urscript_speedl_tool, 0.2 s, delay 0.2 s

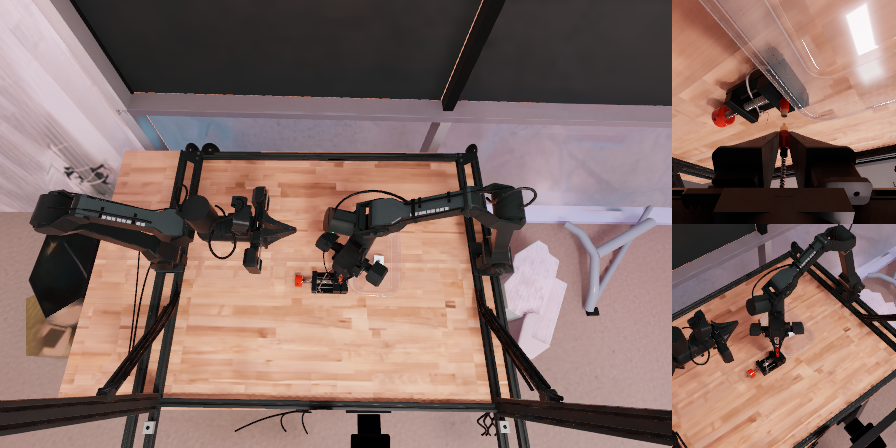R 48 936 261, -32 84 -44, 83 2 -56, 10. Camera 1024, 3 92 40, 100 -3 0

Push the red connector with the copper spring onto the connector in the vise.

speedl(in_tool([0.016, 0.000, 0.011, 0.00, 0.00, 0.00]), a=5)
rq_move(255)
